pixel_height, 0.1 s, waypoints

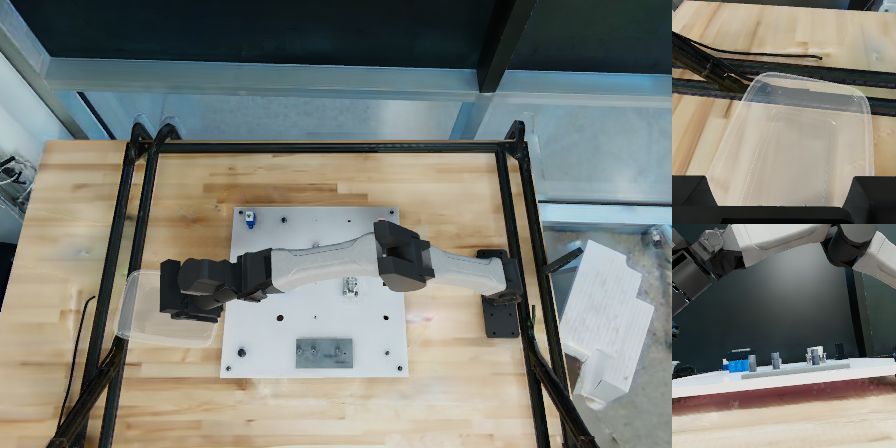R -283 1023 246, -76 65 -9, -12 0 99, 35. Camera 1086, 1 92 39, 100 -1 0

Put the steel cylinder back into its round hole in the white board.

R197311048500501498500
